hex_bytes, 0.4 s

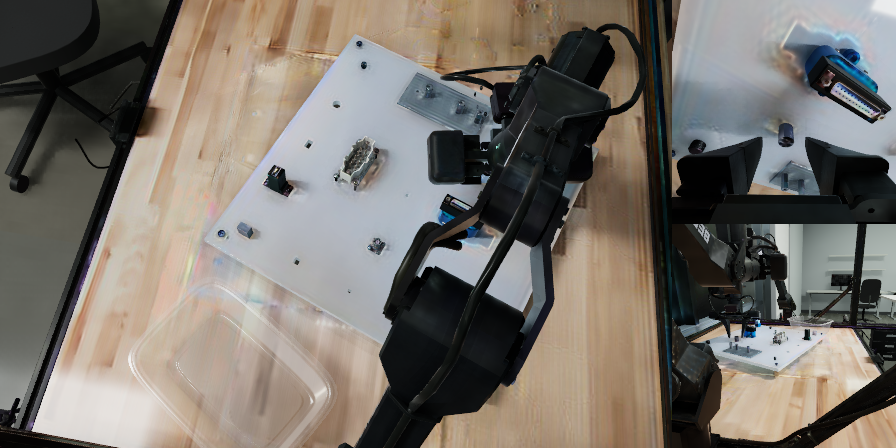R 203 653 358, -2 95 31, -100 -1 -2, 43. Camera 708, 1 92 40, 100 -1 0

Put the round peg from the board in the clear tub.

81B7FF858800800800859
